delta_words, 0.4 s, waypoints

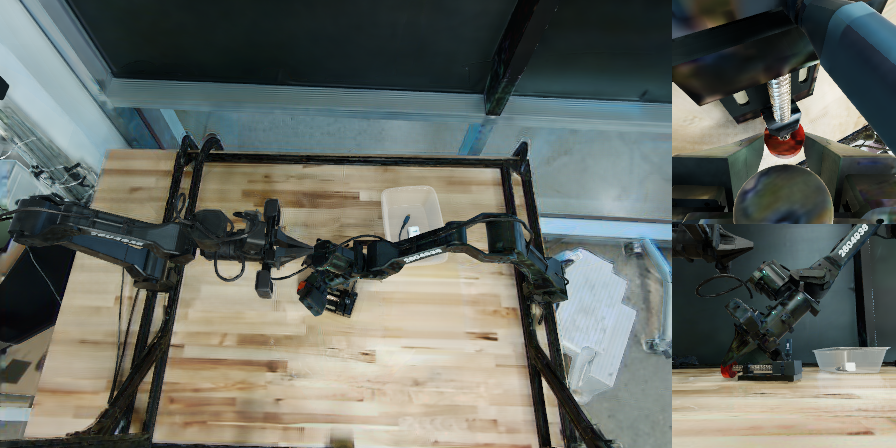R -84 1030 294, -71 70 -8, -33 -42 -84, 35. Camera 1057, -1 91 41, 100 1 0

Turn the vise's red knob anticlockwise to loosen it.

R near 1 tipaway 1 close 8
